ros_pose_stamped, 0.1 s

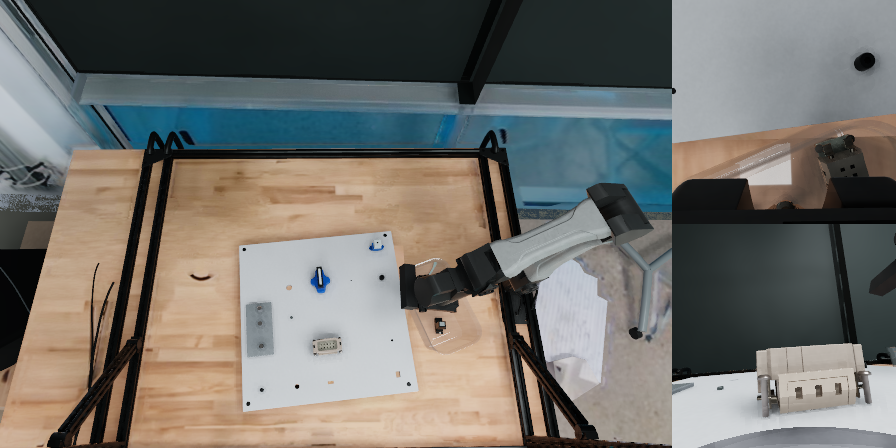R 199 59 28, 32 0 -95, -1 -100 0, 15. Camera 446 312 1061, -1 -41 -91, -100 0 1
pose: {position: {x: 0.1992, y: 0.0586, z: 0.0277}, orientation: {x: 0.987, y: -0.005, z: 0.162, w: 0.001}}
gripper: {position: 0.0147}

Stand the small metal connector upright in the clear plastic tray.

pose: {position: {x: 0.2061, y: 0.0596, z: 0.0256}, orientation: {x: 0.985, y: -0.001, z: 0.175, w: 0.000}}
gripper: {position: 0.0000}
